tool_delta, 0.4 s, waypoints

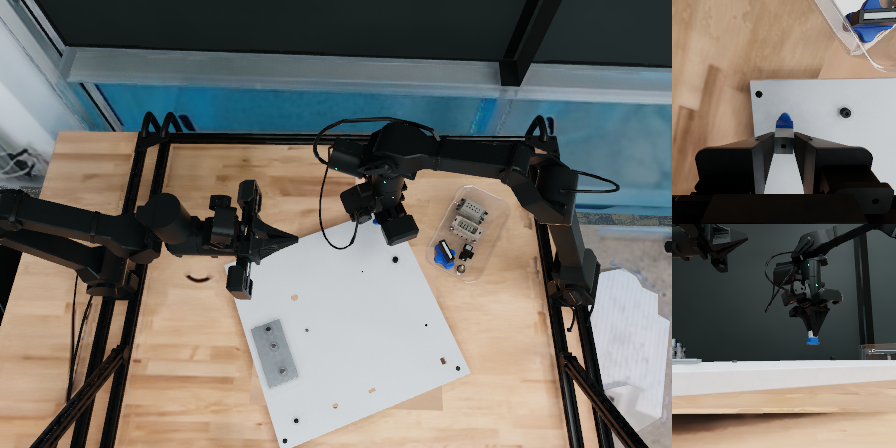R 89 910 440, 1 100 0, 34 0 -94, 16. Camera 1014, -1 91 42, 100 1 0

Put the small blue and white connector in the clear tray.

R501501490500500501487
